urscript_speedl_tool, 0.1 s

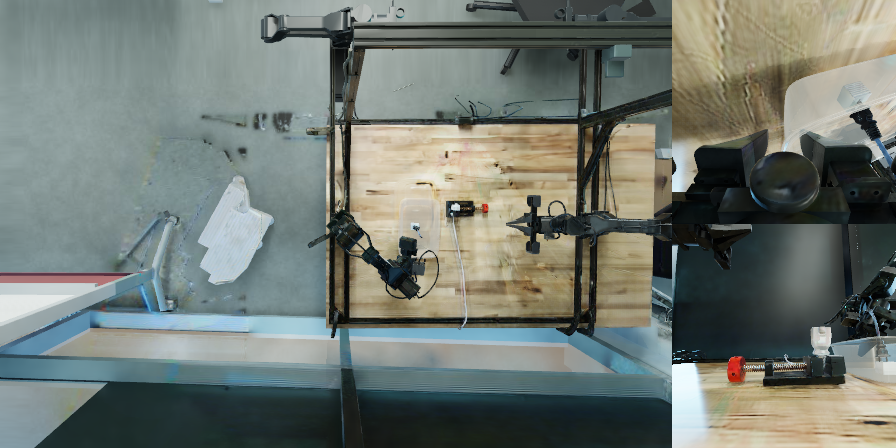R 288 1974 -202, 54 78 30, 1 -36 93, 34. Camera 2009, 0 100 -5, 100 0 0

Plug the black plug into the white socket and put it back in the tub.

speedl(in_tool([0.009, 0.010, -0.187, 0.02, 0.03, 0.06]), a=5)
rq_move(131)
